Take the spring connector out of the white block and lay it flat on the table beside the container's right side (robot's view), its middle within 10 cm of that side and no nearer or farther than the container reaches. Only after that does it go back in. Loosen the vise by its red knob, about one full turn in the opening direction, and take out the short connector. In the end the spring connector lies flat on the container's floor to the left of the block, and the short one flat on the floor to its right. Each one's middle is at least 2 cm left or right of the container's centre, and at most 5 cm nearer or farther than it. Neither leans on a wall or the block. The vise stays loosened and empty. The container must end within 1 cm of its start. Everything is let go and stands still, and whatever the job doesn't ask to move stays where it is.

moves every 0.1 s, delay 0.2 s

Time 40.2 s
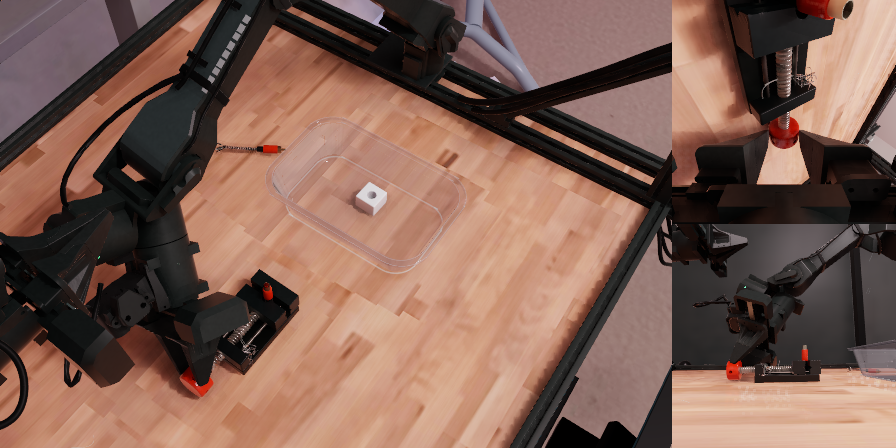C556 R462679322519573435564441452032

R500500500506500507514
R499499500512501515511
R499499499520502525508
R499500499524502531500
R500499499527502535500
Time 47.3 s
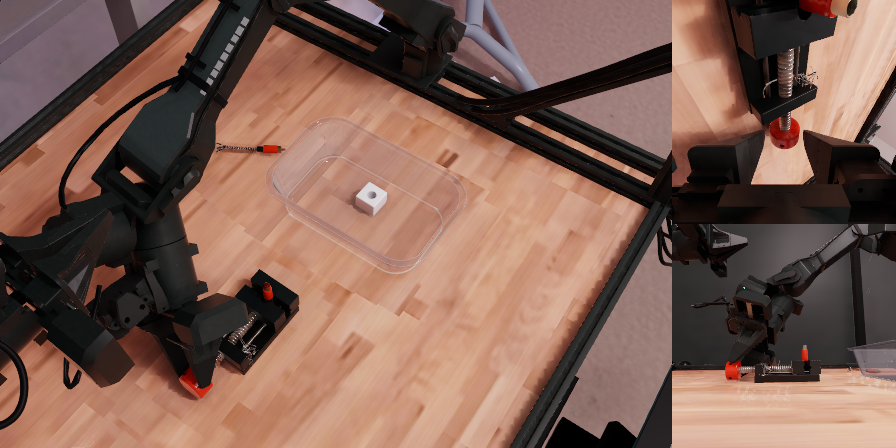C556 R462679322519574435565441452040

R518476528499507524500
R530483532501507529500
R532488533502507531500
R532493531503507530500
R530493529503506528500
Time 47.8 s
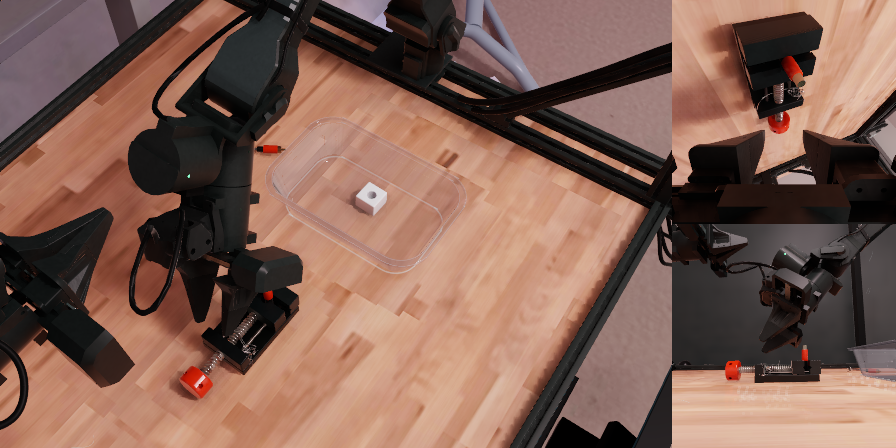C556 R469670334486574434577466446040

R522494522502505521500
R515496515501503514500
R507498507501502507500
R502500503
hold
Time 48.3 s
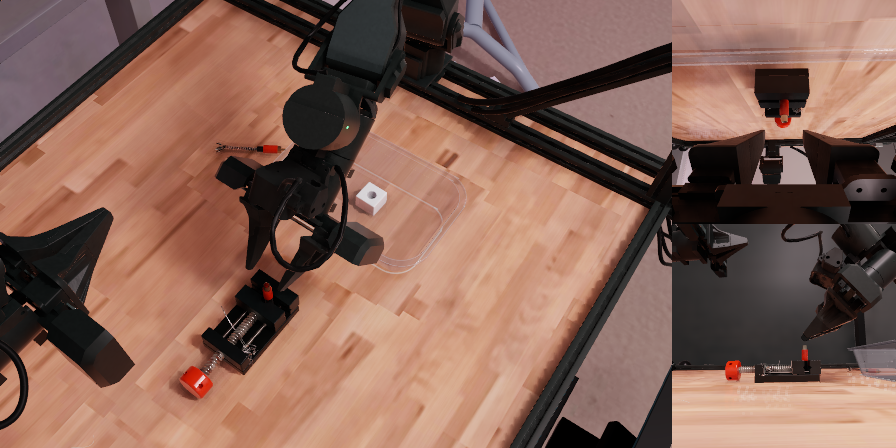C556 R481667345455565439580499440040

hold
hold
R498504498499499500484
R497511496499499500484
R497515496500500500490
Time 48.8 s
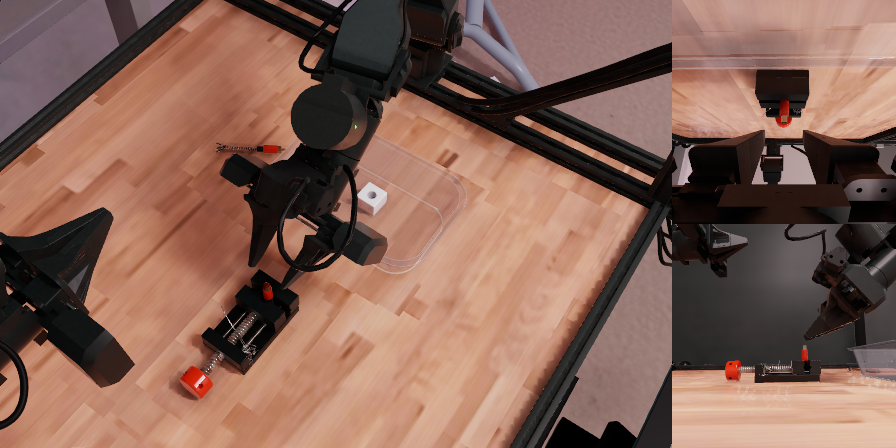C556 R481667345454565439580501440037

R498515497
R498510497
R499509498
R499505499
R500503500
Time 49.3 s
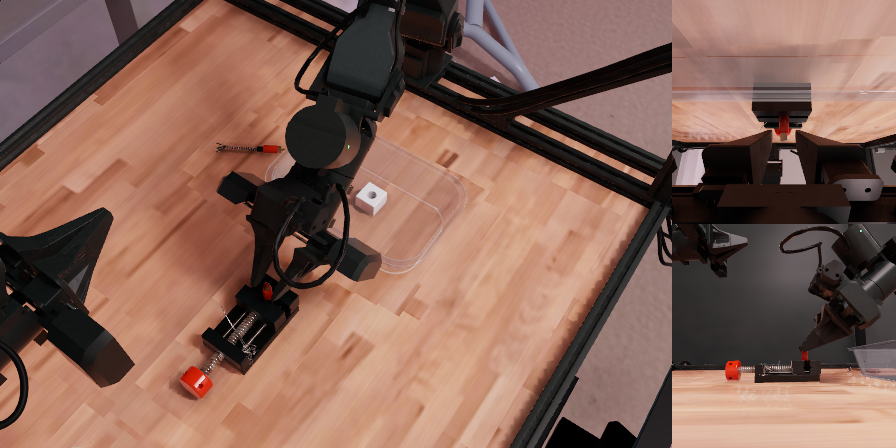C556 R480673343454564439580500440024

hold
hold
R500501501500500499475
R500501501500500499475
R500500500500500500487
